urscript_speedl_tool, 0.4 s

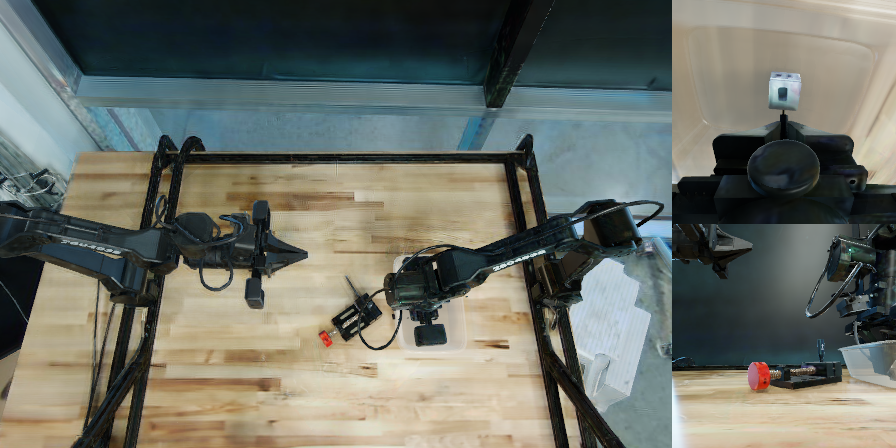R 174 1001 266, -16 99 -1, 10 0 -100, 7. Camera 1027, 0 90 43, 100 0 0

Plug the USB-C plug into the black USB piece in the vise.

speedl(in_tool([-0.019, -0.002, -0.095, -0.12, -0.35, -0.19]), a=5)
rq_move(255)
